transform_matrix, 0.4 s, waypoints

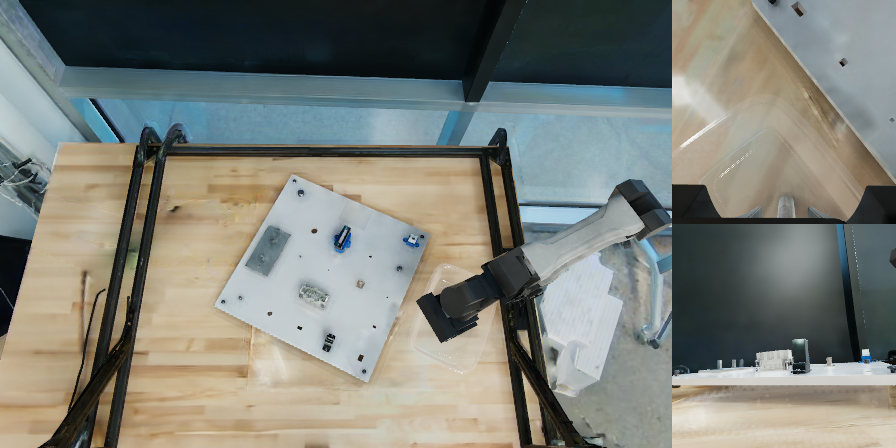R 182 84 49, 40 21 -89, 46 -89 -1, 40. Camera 449 296 1067, -2 -40 -92, -100 0 2
matrix: 0.791 0.459 0.404 0.182 0.406 -0.888 0.215 0.084 0.457 -0.006 -0.889 0.049; gripper: 0.040

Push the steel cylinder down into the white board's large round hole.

gripper: 0.000
